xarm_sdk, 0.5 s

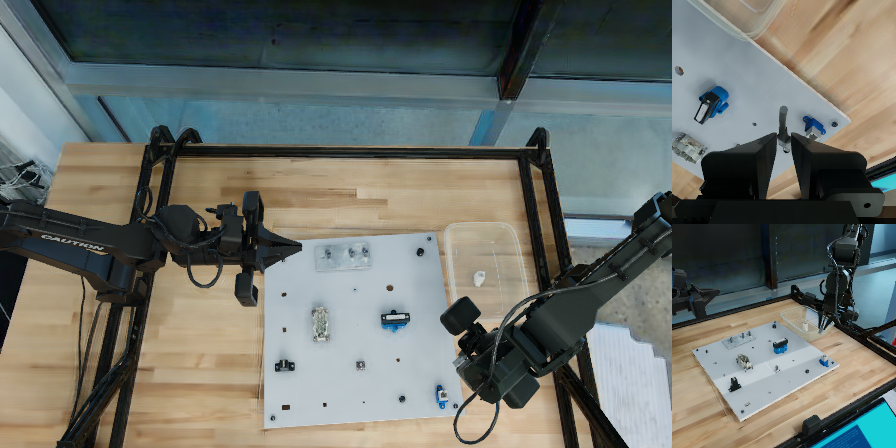R 241 145 143, 28 -4 -96, -63 74 -22, 13. Camera 469 310 1028, 1 -43 -90, -100 -2 0
arm.set_servo_cartesian([241.1, 145.2, 142.9, -167.0, 10.5, -137.0])
arm.set_gripper_position(141)

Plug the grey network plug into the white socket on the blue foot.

arm.set_servo_cartesian([247.9, 162.9, 143.1, -160.2, -3.8, -120.3])
arm.set_gripper_position(0)
